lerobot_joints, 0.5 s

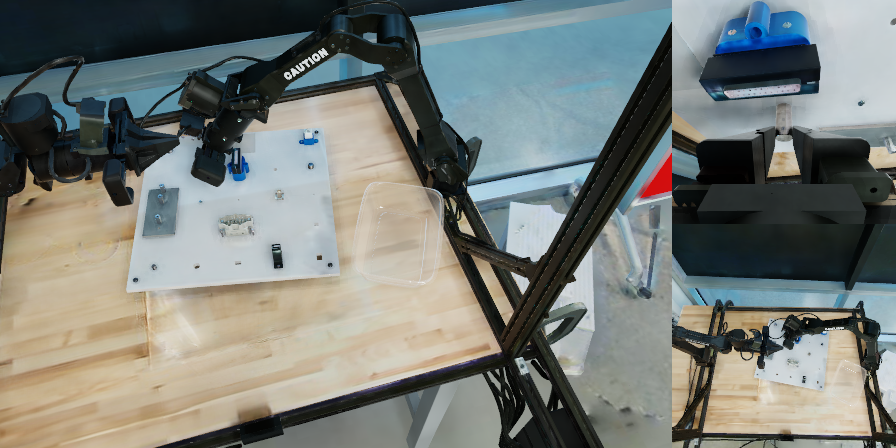R joints -18 115 77 -16 0 0, 474 -153 61, 55 -18 -82, 31 95 0, 16. Camera 410 657 892, -15 -57 -80, -96 26 0
{"j1.pos": -17.9, "j2.pos": 114.7, "j3.pos": 76.6, "j4.pos": -16.3, "j5.pos": -0.1, "j6.pos": 0.3, "grip.pos": 20}

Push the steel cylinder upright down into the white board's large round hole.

{"j1.pos": -17.9, "j2.pos": 115.7, "j3.pos": 74.1, "j4.pos": -12.1, "j5.pos": -0.1, "j6.pos": 0.3, "grip.pos": 0}
